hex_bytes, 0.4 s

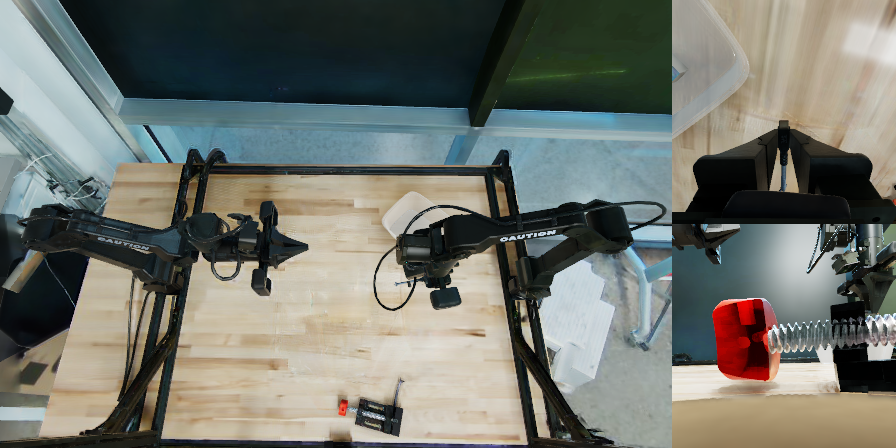R 215 933 298, -6 100 -2, 18 -1 -98, 10. Camera 1047, -1 90 43, 100 1 0

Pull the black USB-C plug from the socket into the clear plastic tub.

9365A680884F801B82FFF
